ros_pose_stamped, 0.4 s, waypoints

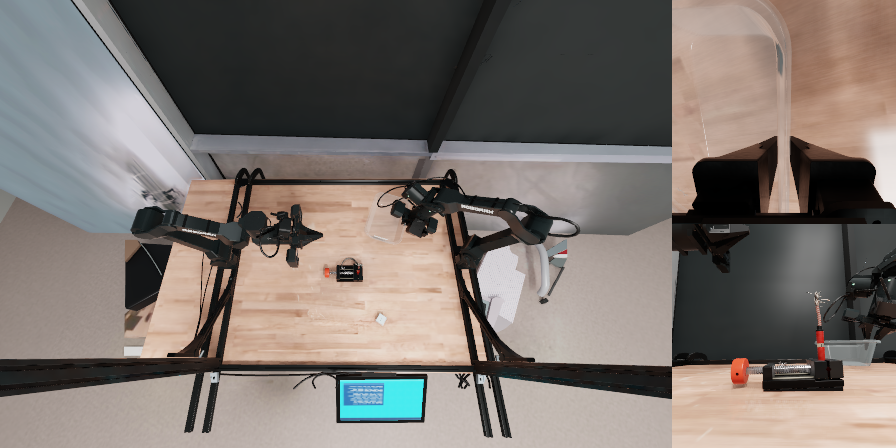R 227 -143 61, 32 -10 -94, -90 29 -34, 7. Camera 484 338 1043, 1 -43 -90, -100 -1 -1
pose: {position: {x: 0.2274, y: -0.1435, z: 0.0609}, orientation: {x: -0.581, y: 0.796, z: -0.138, w: 0.103}}
gripper: {position: 0.0075}

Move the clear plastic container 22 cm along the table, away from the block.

pose: {position: {x: 0.2286, y: -0.1505, z: 0.0507}, orientation: {x: -0.582, y: 0.795, z: -0.138, w: 0.100}}
gripper: {position: 0.0000}
